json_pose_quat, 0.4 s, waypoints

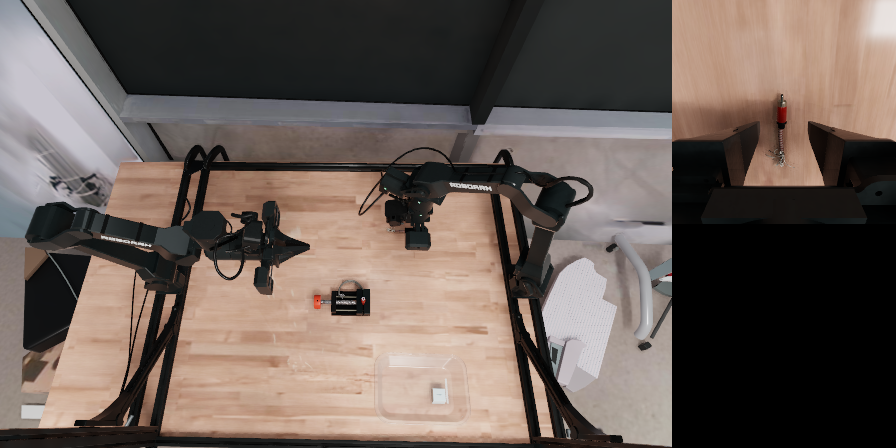R 275 -157 40, -1 0 -100, 3 100 0, 44. Camera 461 326 1042, 2 -44 -90, -100 -3 -1
{"arm": {"position": [0.275, -0.157, 0.040], "rotation": [0.006, -0.016, -1.000, -0.001], "gripper": 0.044}}

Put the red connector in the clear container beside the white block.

{"arm": {"position": [0.275, -0.157, 0.034], "rotation": [0.005, -0.019, -1.000, 0.005]}}
